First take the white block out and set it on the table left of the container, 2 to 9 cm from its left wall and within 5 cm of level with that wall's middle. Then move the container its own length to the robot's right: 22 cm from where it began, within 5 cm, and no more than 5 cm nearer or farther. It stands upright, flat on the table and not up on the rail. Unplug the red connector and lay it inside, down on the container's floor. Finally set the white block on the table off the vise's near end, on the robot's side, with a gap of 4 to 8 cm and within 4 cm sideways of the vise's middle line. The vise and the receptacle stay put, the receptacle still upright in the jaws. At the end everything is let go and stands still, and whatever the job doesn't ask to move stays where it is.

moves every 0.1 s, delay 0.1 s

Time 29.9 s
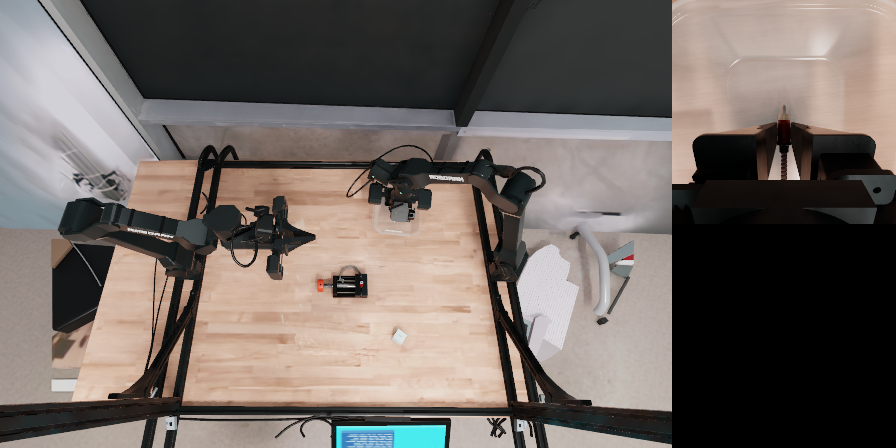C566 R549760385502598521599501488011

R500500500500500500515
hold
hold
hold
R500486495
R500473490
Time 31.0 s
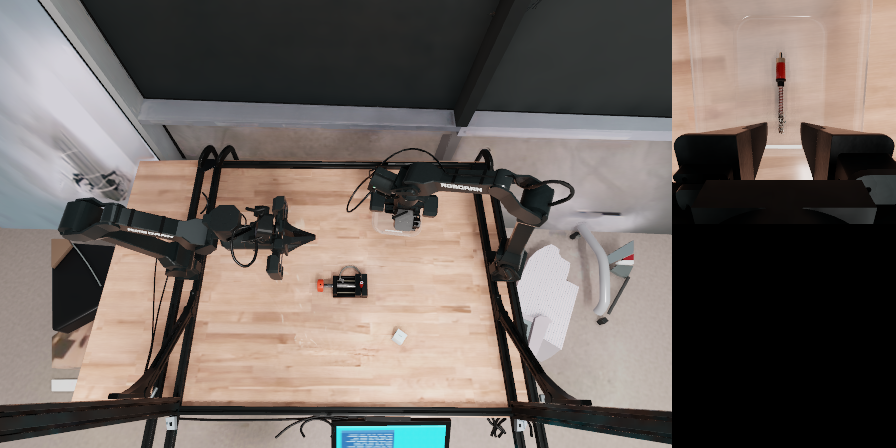C566 R548745370502598521599500489027

R499487471497502502500
R500494470495504502500
R499498469493505502500
R500500469492505502506
R500500469492505503506
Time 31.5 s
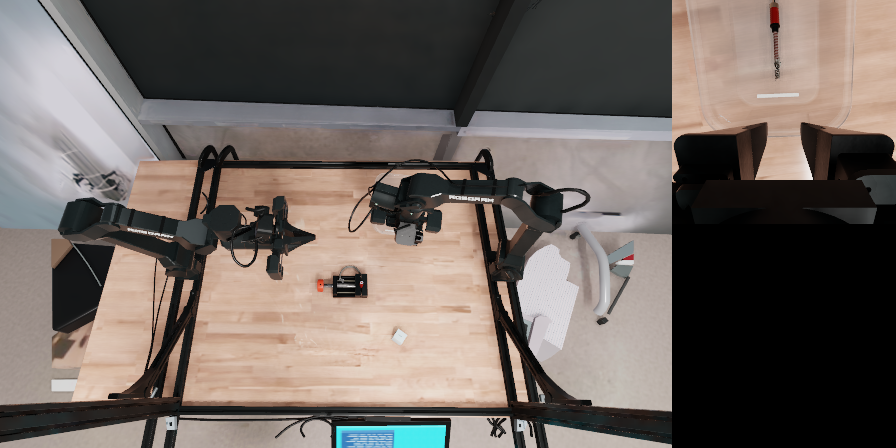C566 R548740356500599514599502484028

R500502468492505503506
R499502469491506503500
R499502469491506503500
R499501468492506503500
R500501468492505503500
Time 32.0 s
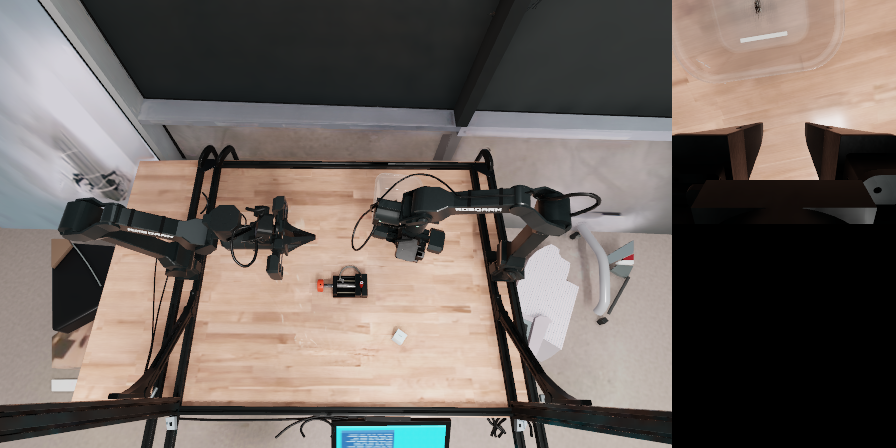C566 R547741340496600500596504473035

R500502469492505503500
R500502469491505503506
R499502469491505503506
R499501469491506503506
R500502468492506503500
